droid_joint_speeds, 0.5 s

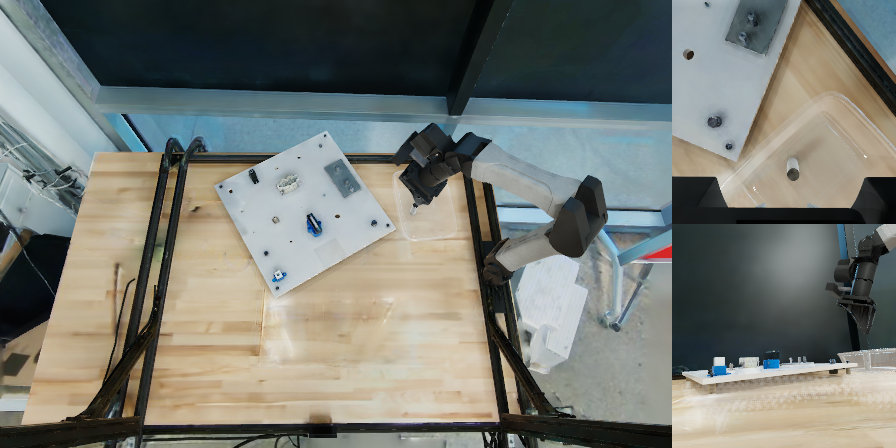R joints -44 80 64 -54 -4 -6, 199 -180 124, 29 -18 -94, -60 -80 -3, 36. Camera 445 306 1058, -2 -40 -92, -100 0 2

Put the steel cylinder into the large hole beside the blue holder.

[-0.02, -0.10, -0.13, 0.07, 0.02, 0.01, 0.50]
